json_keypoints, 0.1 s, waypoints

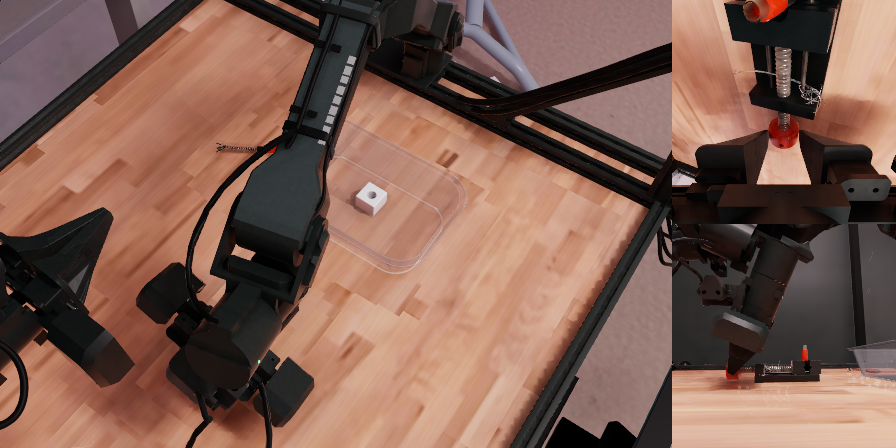R 534 54 29, 40 -31 -86, 2 94 -33, 32. Camera 690 336 740, -46 -32 -83, -57 82 0
{"arm": {"points": [486.0, 91.5, 132.7, 533.3, 29.5, 37.9, 534.5, 78.3, 20.7]}}

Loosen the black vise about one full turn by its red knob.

{"arm": {"points": [484.5, 64.7, 137.9, 534.1, 30.1, 32.3, 534.6, 71.1, 27.2]}}
